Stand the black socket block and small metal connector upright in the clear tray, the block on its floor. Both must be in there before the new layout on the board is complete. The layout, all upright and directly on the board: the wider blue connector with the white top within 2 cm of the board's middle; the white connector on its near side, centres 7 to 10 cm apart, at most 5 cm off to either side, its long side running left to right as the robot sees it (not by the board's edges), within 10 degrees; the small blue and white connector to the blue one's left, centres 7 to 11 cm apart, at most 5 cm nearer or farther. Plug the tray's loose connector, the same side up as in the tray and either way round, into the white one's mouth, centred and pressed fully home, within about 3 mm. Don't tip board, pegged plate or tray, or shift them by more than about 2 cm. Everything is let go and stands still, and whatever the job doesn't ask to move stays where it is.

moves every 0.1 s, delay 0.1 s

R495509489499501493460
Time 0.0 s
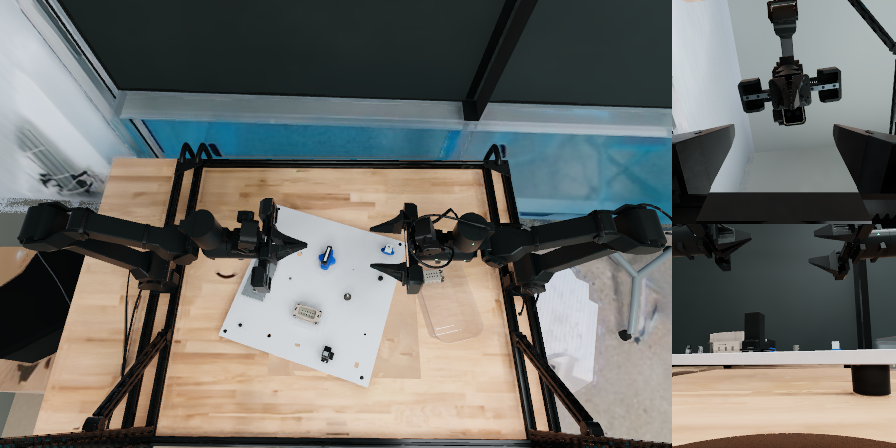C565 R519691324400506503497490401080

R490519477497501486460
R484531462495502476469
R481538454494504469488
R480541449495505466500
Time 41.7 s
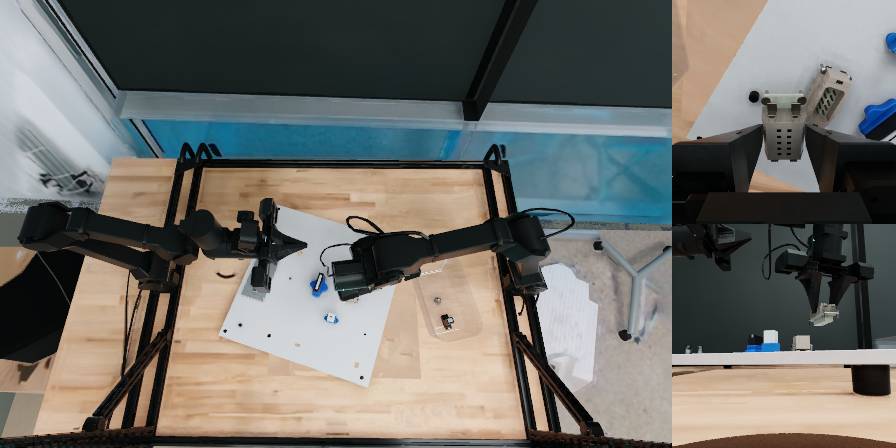C565 R521729319495598522403501475033

R474511496502522502490
R482516497501512501490
R492511498501504500490
R497503499
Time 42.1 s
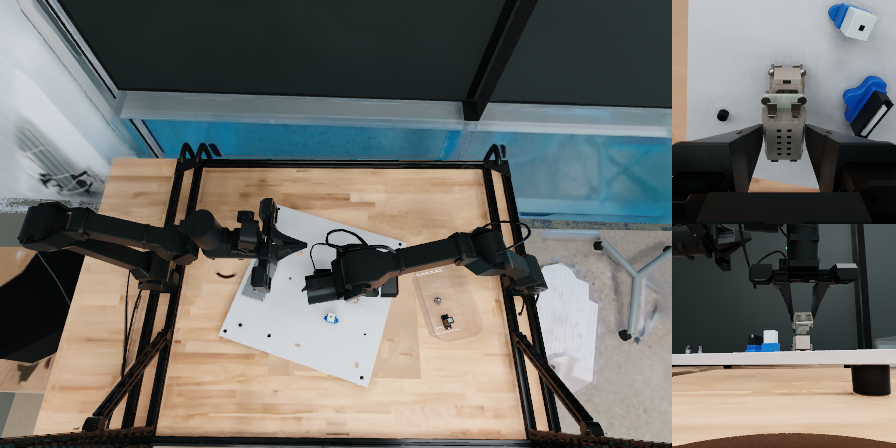C565 R512734317500597526400500501033

hold
hold
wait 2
R500502500
R501504501
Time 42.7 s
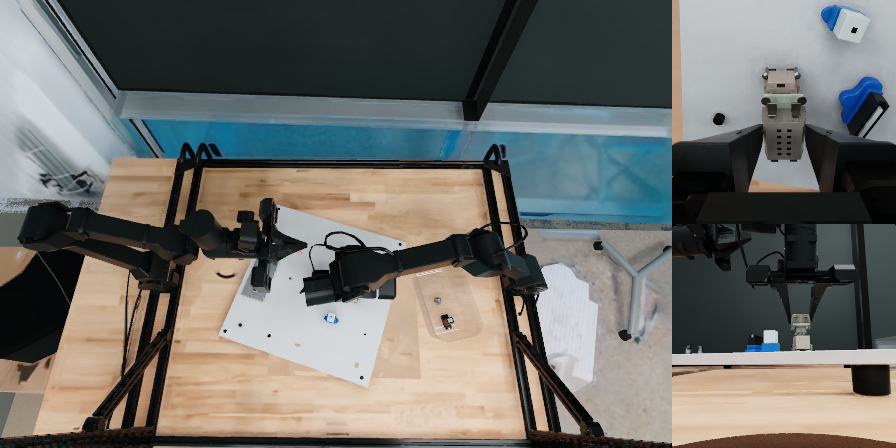C565 R511734317500596526400499502033

R501506500
R500507500
R500507500
R500508500
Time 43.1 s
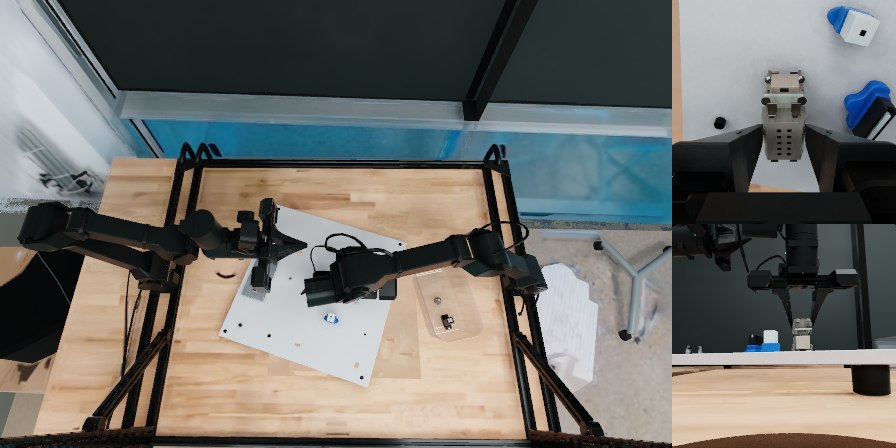C565 R512736317501596527400500502033

R500508500
R500507499
R500504499
R500503500
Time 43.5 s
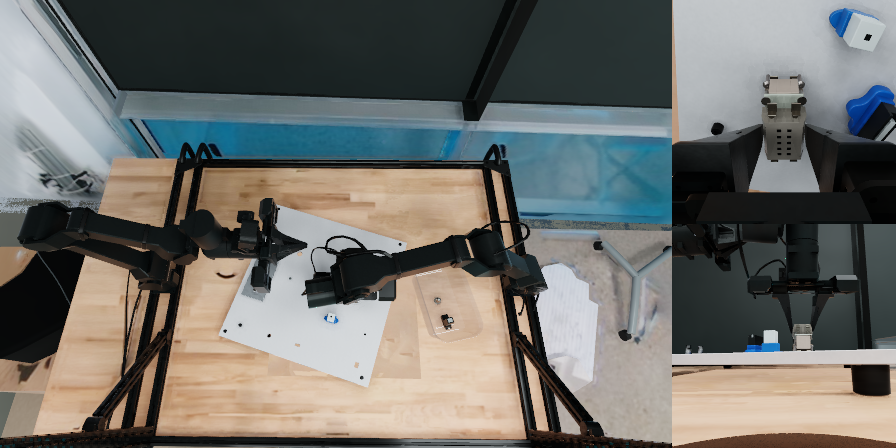C565 R512738317500596527400500502033

hold
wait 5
R500501500500500500522
R500501500500500500522
R500501500500500499519
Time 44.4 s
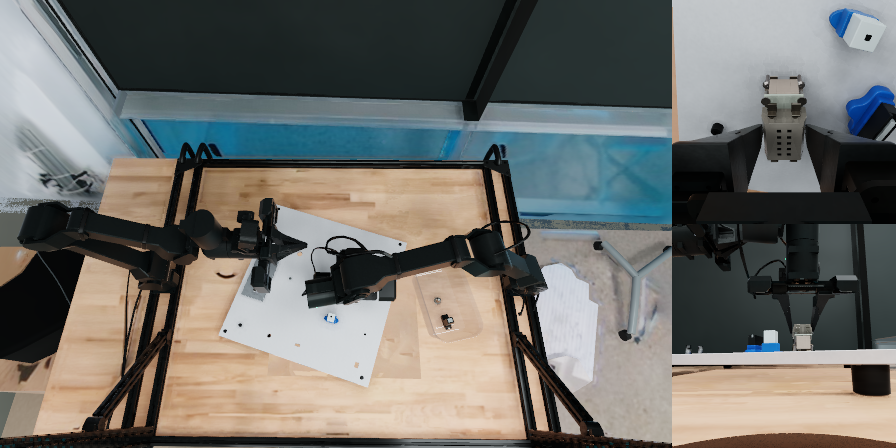C565 R512739317500596527400500502042

hold
hold
hold
hold
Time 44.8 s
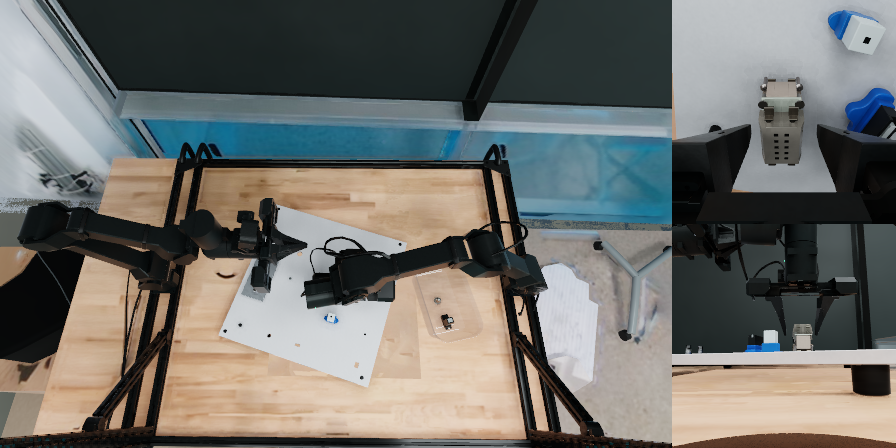C565 R511739317500596527400500502053

R500485501
R501473501
R508463501
R515460502
R530467506
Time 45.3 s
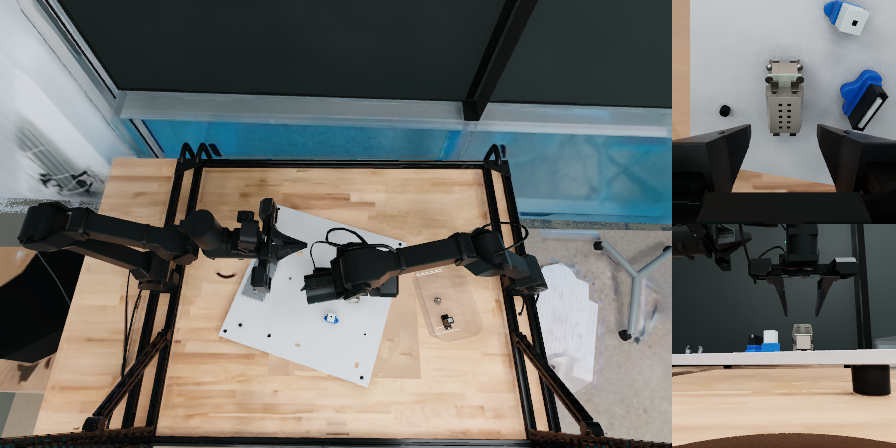C565 R513728317500596527400500502053

R541475508
R540485508
R534489506
R519495503
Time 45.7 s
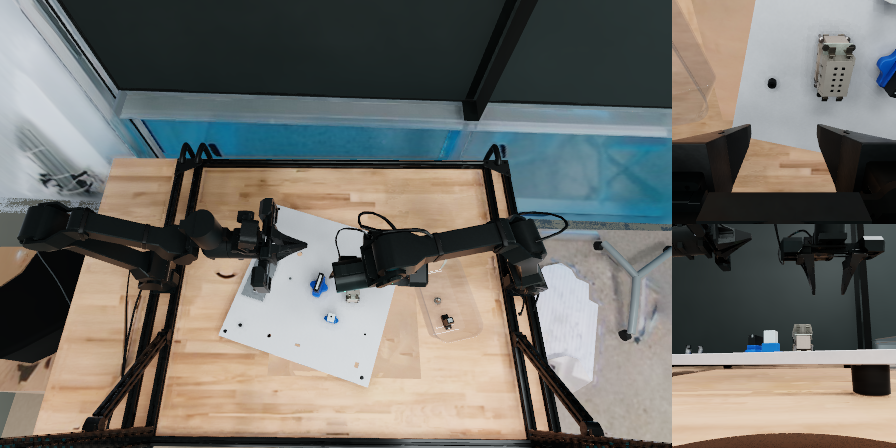C565 R528719320501596527400500502053

R506499501
hold
hold
hold
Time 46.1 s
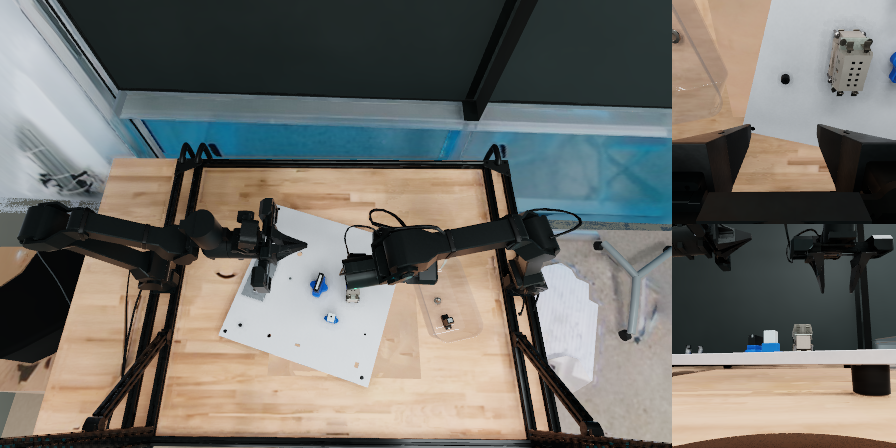C565 R531718321501596527400500502053

hold
hold
hold
hold
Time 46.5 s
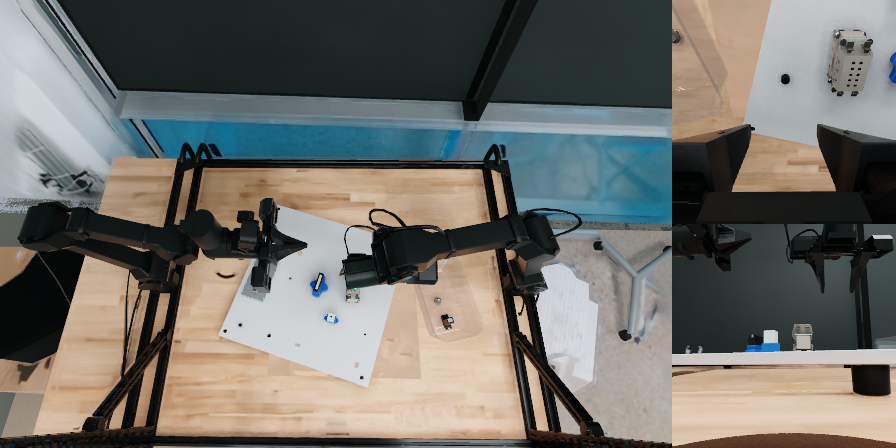C565 R531718321501596527400500502053

hold
hold
hold
hold
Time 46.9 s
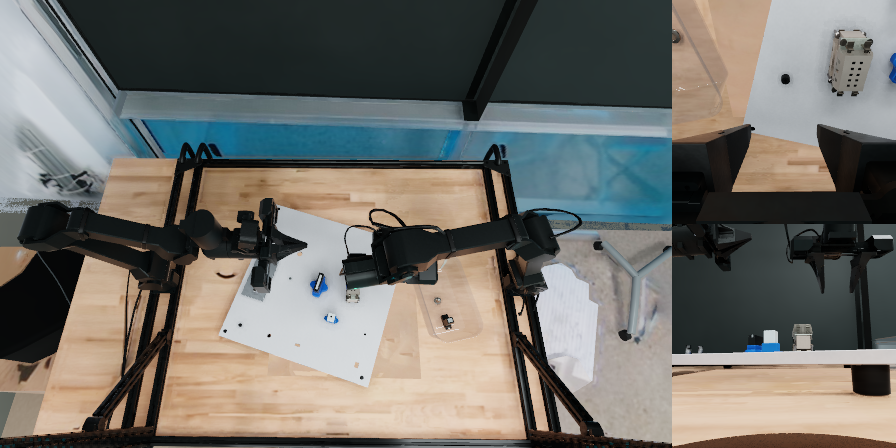C565 R531718321501596527400500502053

hold
hold
hold
hold
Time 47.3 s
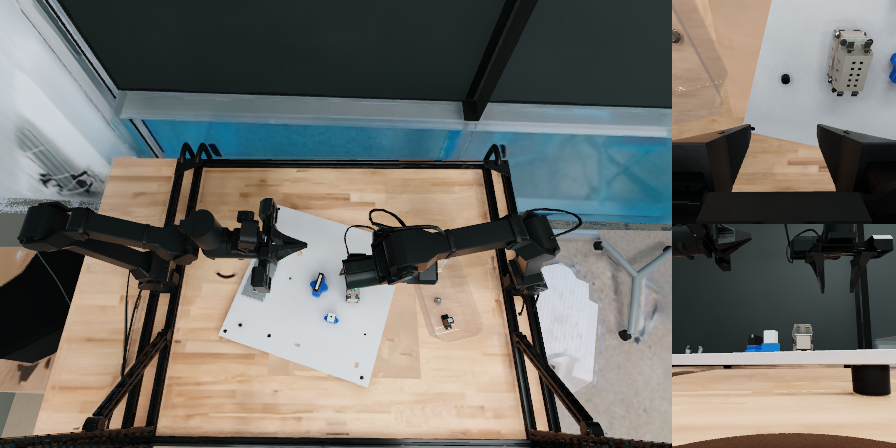C565 R531718321501596527400500502053

done
